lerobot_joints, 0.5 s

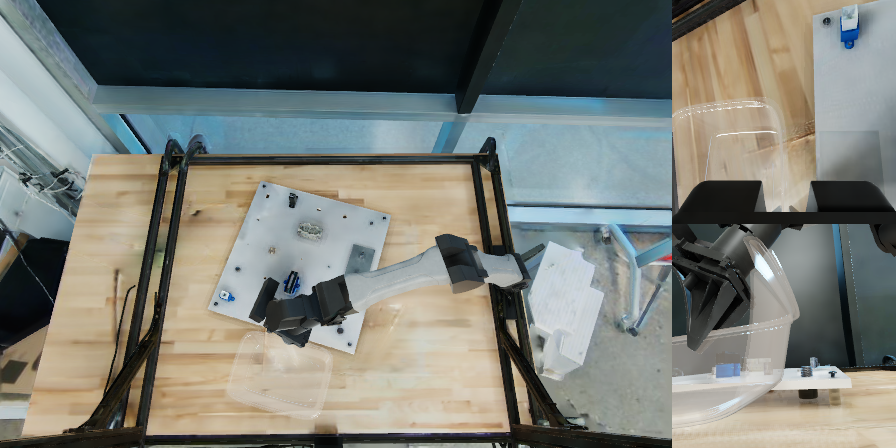R joints 14 135 120 -39 2 34, 550 159 75, 57 11 -82, -26 -92 -31, 5. Camera 448 294 1081, -1 -39 -92, -100 0 1
{"j1.pos": 14.3, "j2.pos": 135.4, "j3.pos": 119.7, "j4.pos": -39.0, "j5.pos": 2.0, "j6.pos": 34.3, "grip.pos": 7}

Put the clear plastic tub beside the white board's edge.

{"j1.pos": 14.3, "j2.pos": 135.6, "j3.pos": 114.3, "j4.pos": -30.2, "j5.pos": 3.1, "j6.pos": 36.5, "grip.pos": 0}
